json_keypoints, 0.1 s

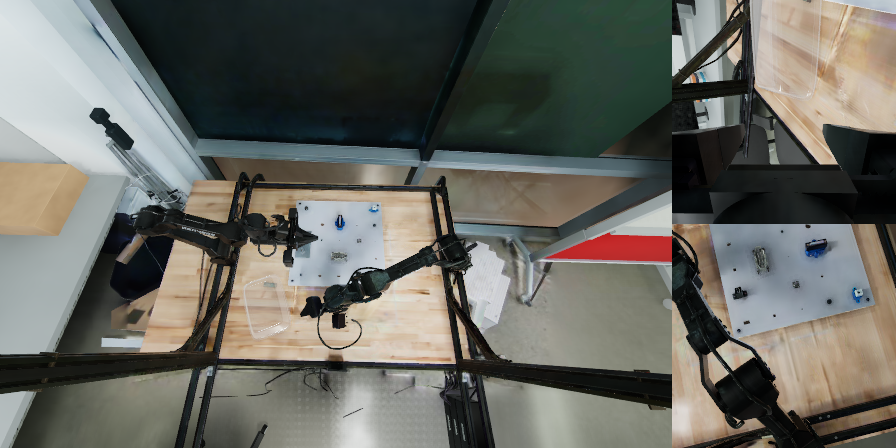R 551 215 127, 77 29 -57, -54 -20 -82, 79. Camera 475 318 1029, 0 -43 -90, -100 -3 1
{"arm": {"points": [458.9, 180.3, 195.9, 577.9, 224.4, 168.2, 524.6, 204.7, 86.6]}}

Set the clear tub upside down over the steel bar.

{"done": true}
